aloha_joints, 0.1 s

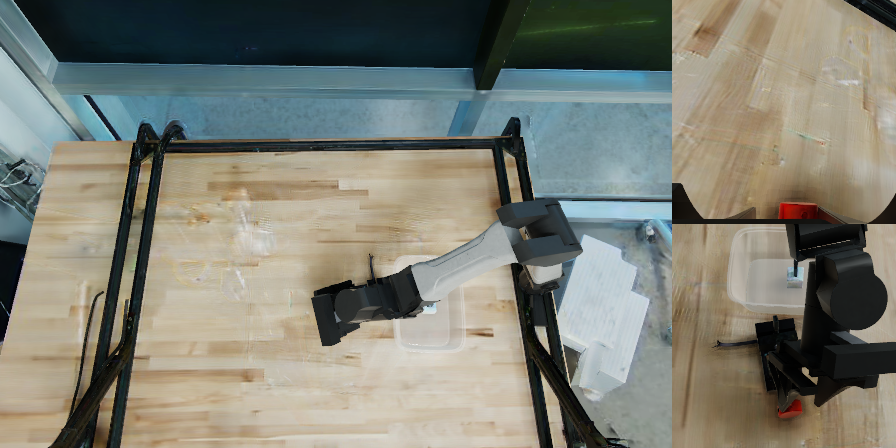R joints 14 110 63 1 15 -14, 455 58 34, 72 -9 -69, 22 -91 35, 52. Camera 446 316 1076, -1 -40 -92, -100 1 0
[0.247, 1.915, 1.101, 0.021, 0.270, -0.245, 0.71]

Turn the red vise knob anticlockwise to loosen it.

[0.318, 1.944, 1.066, 0.150, 0.496, -0.362, 0.58]
